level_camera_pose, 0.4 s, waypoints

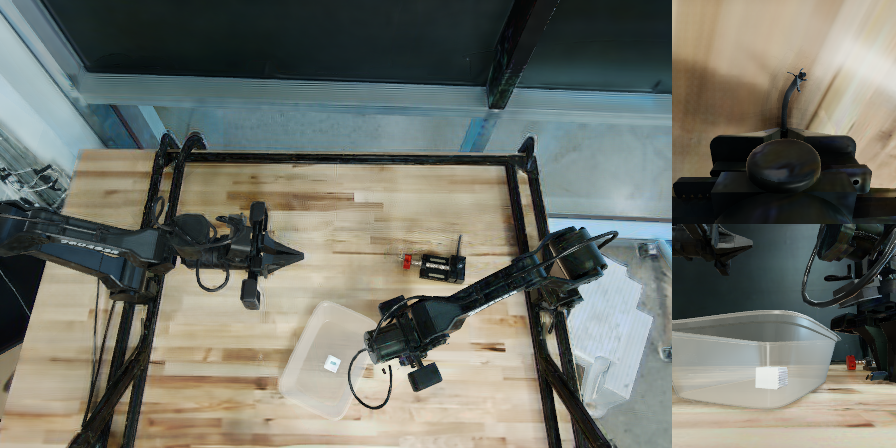R 140 1029 174, -9 100 -3, 37 0 -93, 8. Camera 1044, 0 91 42, 100 0 0
R535757294491600497537500407008

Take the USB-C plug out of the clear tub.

R535757294491600497537500407030
